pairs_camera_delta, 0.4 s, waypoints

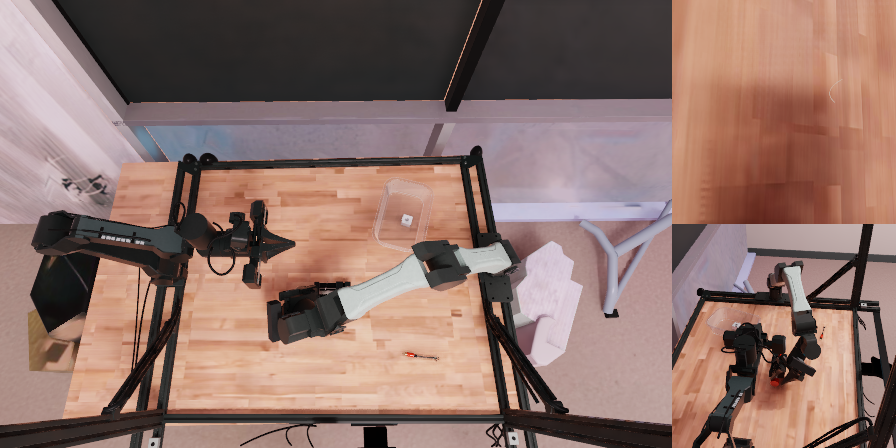R -90 193 1051, -54 -14 83, -2 -98 -18, 42. Camera 1067, 0 -39 -92

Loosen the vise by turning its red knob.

position x=+0 y=+1 z=+0 rotation rx=-2.9 ry=+0.0 rz=-0.3 grip=-25
